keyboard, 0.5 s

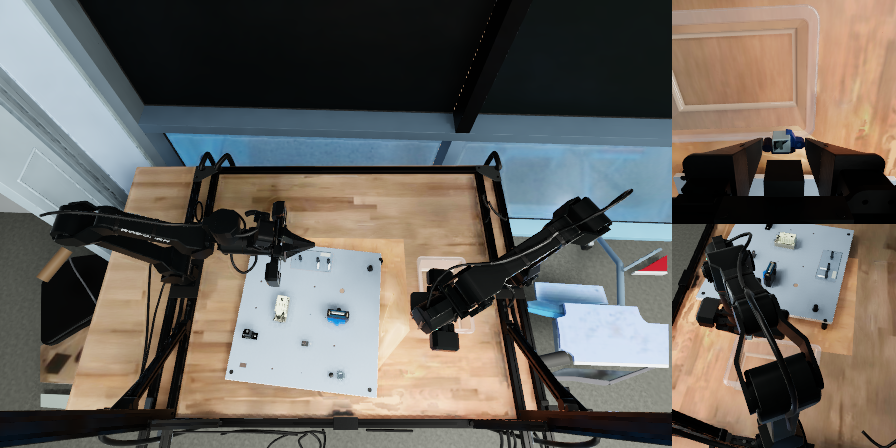R 233 936 204, -14 99 1, -6 0 -100, 41. Camera 1036, -1 90 44, 100 1 0

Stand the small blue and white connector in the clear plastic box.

> d41 f30 w34 q1 x41
